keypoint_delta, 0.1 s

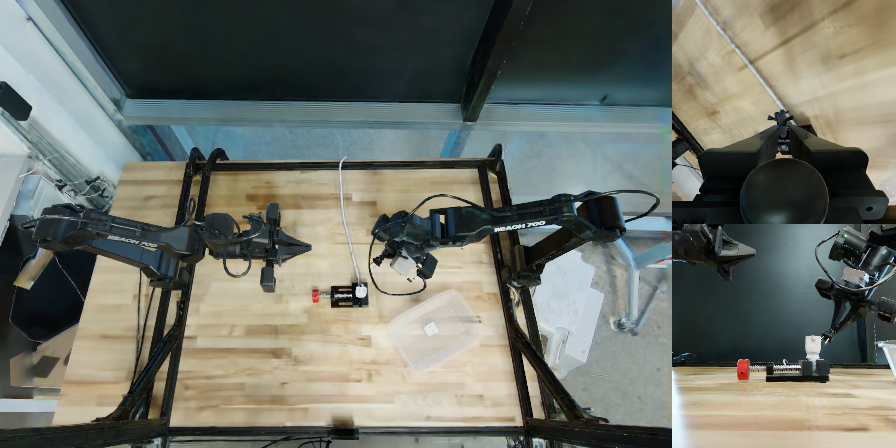R 118 923 344, -51 85 9, 73 49 -47, 10. Camera 1031, -1 91 42, 100 1 0

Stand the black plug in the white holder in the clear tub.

R501501499504502489493494516
